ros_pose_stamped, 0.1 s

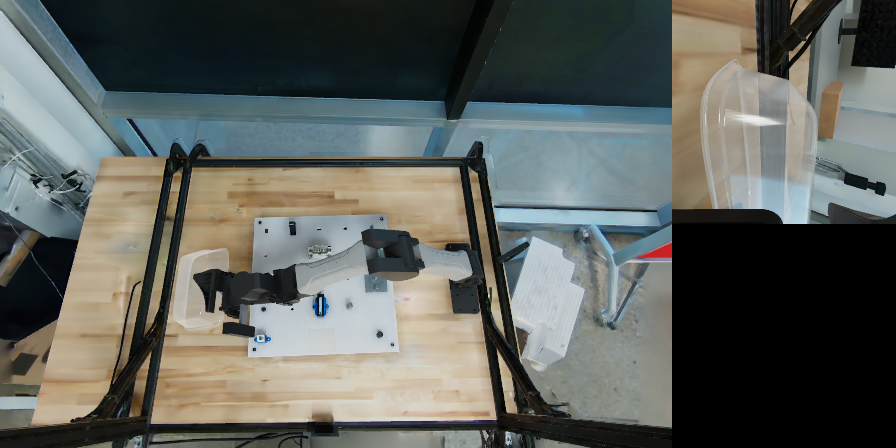R 674 26 98, 92 -2 -39, 39 2 92, 74. Camera 367 296 1072, -2 -40 -92, -100 1 1
pose: {position: {x: 0.6738, y: 0.0262, z: 0.0977}, orientation: {x: 0.587, y: 0.593, z: 0.380, w: 0.399}}
gripper: {position: 0.0740}

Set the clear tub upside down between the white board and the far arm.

pose: {position: {x: 0.6564, y: 0.0287, z: 0.1051}, orientation: {x: 0.615, y: 0.610, z: 0.348, w: 0.358}}
gripper: {position: 0.0737}
